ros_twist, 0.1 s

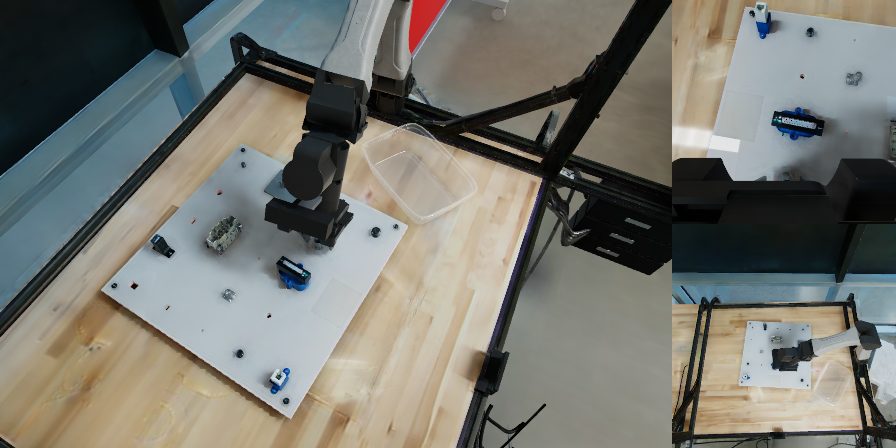R 396 33 53, 46 4 -89, 9 -100 0, 41. Camera 733 231 712, -48 -24 -84, -45 89 0

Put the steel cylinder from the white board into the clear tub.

twist: {linear: {x: -0.004, y: -0.001, z: 0.002}, angular: {x: 0.00, y: 0.00, z: 0.00}}
gripper: {position: 0.042}
